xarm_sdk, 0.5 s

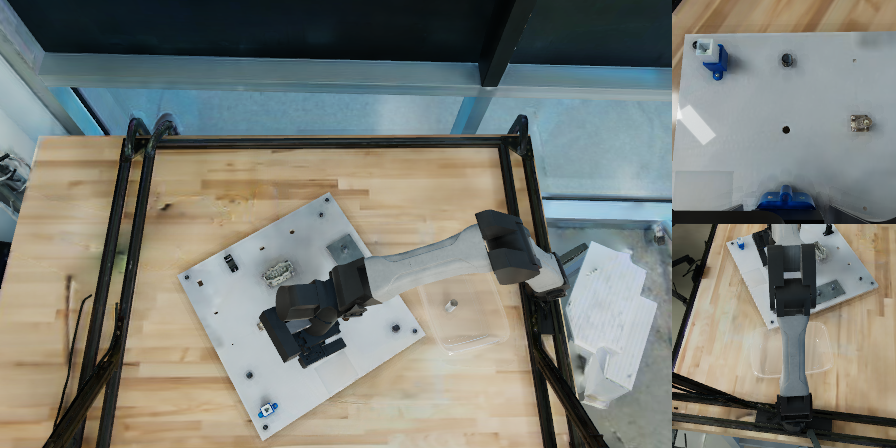R 483 107 57, 40 26 -88, 52 -85 -1, 74. Camera 451 300 1072, -1 -39 -92, -100 0 1
arm.set_servo_cartesian([482.7, 106.9, 57.0, -179.1, -28.6, 31.0])
arm.set_gripper_position(848)

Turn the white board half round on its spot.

arm.set_servo_cartesian([483.9, 106.1, 51.1, -179.6, -28.8, 30.7])
